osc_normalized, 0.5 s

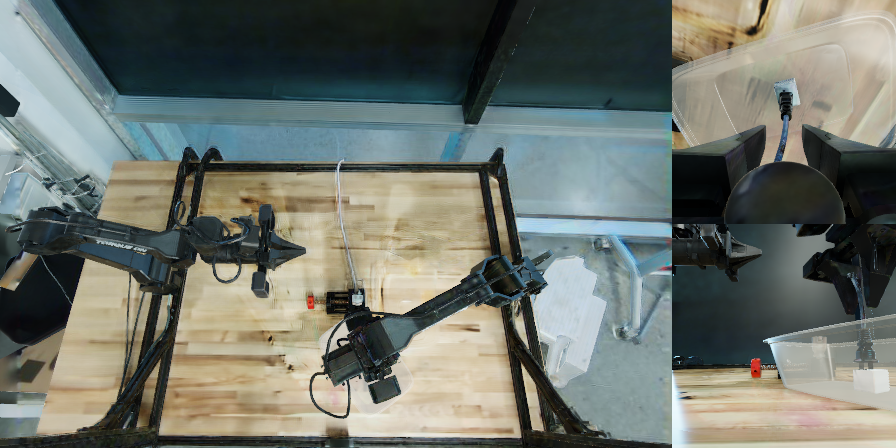R 394 194 101, 2 1 -100, -34 94 0, 29. Camera 466 297 1042, 1 -42 -91, -100 -1 0

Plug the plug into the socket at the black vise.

[-0.009, -0.002, -0.125, 0.003, -0.002, -0.001, 0.42]
